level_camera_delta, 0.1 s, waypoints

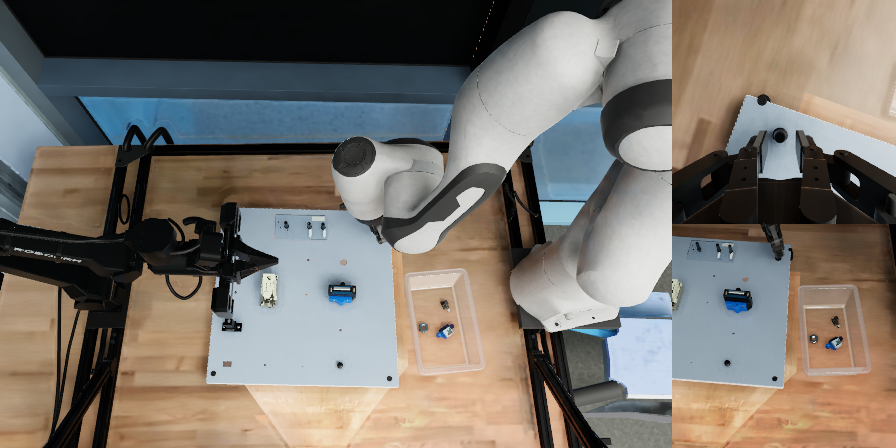R 97 1004 425, 19 98 6, 34 -1 -94, 26. Camera 1080, 1 92 39, 100 -1 0

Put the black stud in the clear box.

R500510502501500500499
